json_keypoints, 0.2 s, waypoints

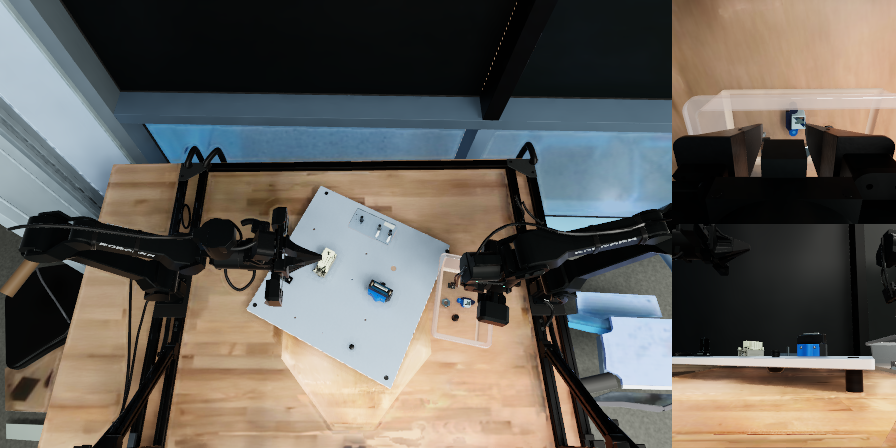R 163 15 69, 10 1 -99, 20 98 3, 36. Camera 480 311 1054, 2 -43 -90, -100 -1 -2
{"arm": {"points": [150.9, 14.0, 188.5, 157.7, -12.5, 68.4, 168.7, 42.5, 70.0]}}

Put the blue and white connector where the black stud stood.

{"arm": {"points": [150.6, 13.7, 189.0, 157.4, -12.9, 68.8, 168.4, 42.2, 70.5]}}
